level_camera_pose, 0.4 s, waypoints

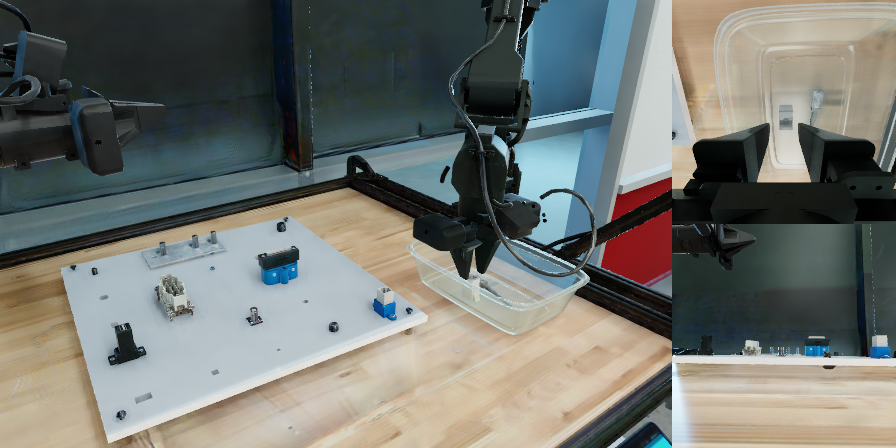R 190 351 654, 0 100 -1, 84 0 54, 29. Camera 402, 0 40 92, 100 0 0
R548588413500600499584500554029

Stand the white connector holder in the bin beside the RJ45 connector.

R543571416500600500584500554057
